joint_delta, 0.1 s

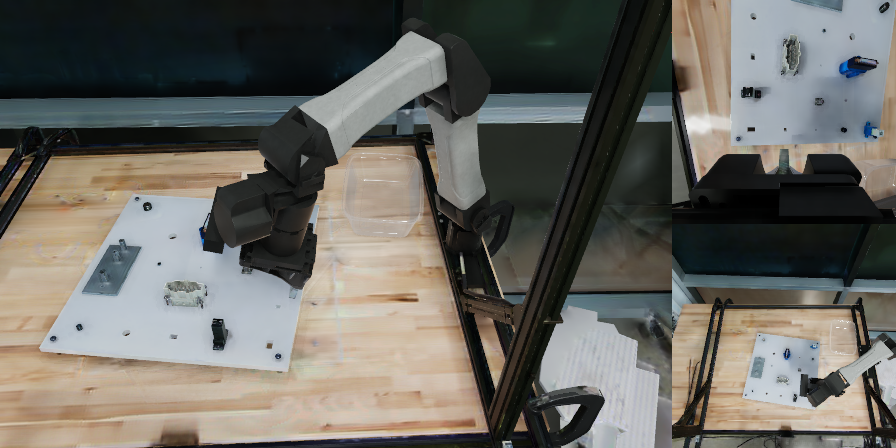R joints 34 107 90 -68 17 37, 294 168 115, 24 -18 -95, -9 -98 17, 13. Camera 260 744 727, -3 -75 -66, -100 4 0

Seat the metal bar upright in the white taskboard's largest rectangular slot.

R524555574470531546487
